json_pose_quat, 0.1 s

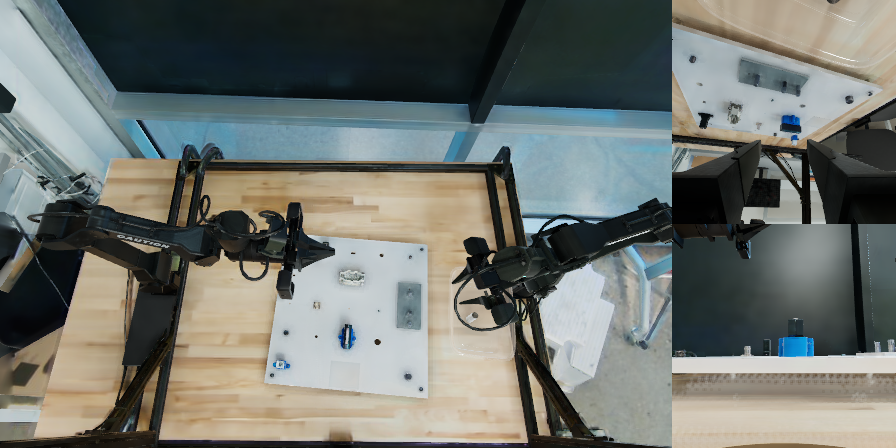R 206 56 179, 63 14 -76, -26 96 -4, 42. Camera 482 304 1059, 0 -42 -91, -100 -1 1
{"arm": {"position": [0.206, 0.056, 0.179], "rotation": [0.345, -0.131, 0.929, 0.026], "gripper": 0.042}}

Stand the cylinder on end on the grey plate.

{"arm": {"position": [0.167, 0.068, 0.144], "rotation": [0.239, -0.164, 0.957, 0.030]}}
